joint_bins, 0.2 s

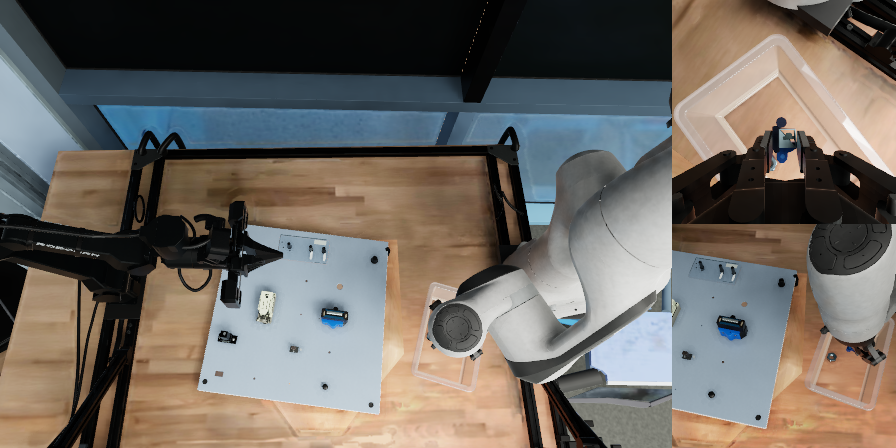R joints 9 -10 26 -173 7 146 127, 192 116 79, -24 -17 -96, -59 81 0, 22. Camera 450 305 1070, -1 -40 -92, -100 0 1

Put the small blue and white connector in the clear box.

123 143 128 126 123 142 137 0
